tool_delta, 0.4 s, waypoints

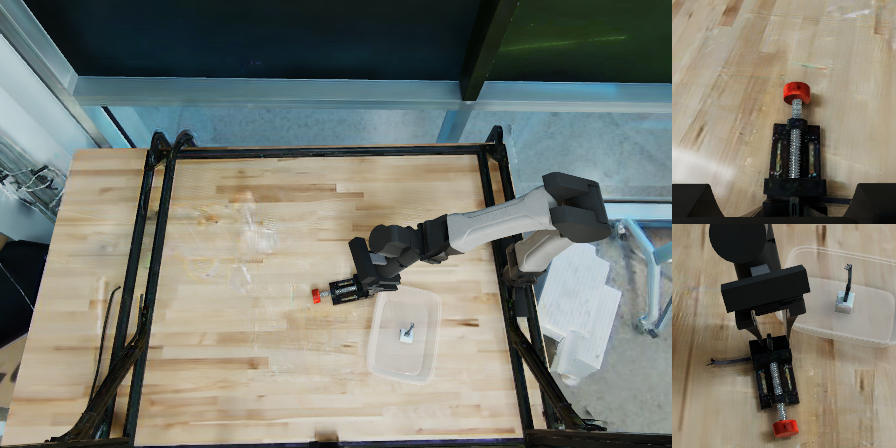R 86 1022 293, -61 76 -22, -26 7 96, 35. Camera 1074, 0 92 40, 100 0 0

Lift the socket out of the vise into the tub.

R524512496493510496501
